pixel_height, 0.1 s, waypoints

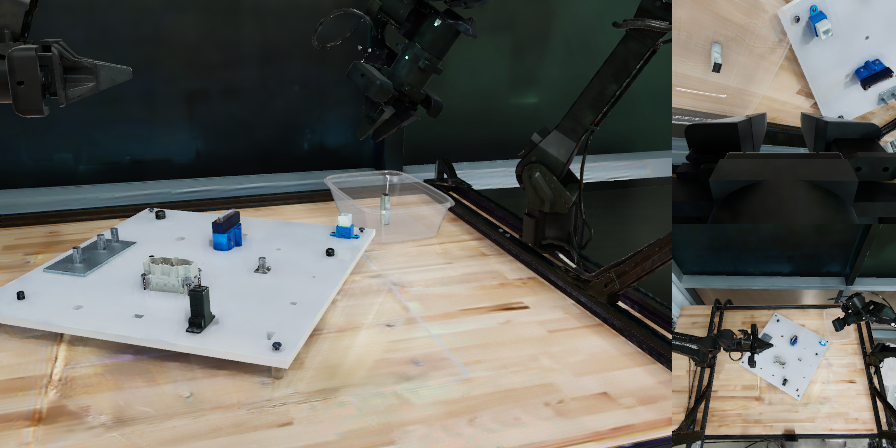R 51 185 929, -53 84 12, -61 -27 -74, 32. Camera 348, 0 33 94, 100 0 0

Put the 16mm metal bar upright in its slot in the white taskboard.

R379144141496507491499
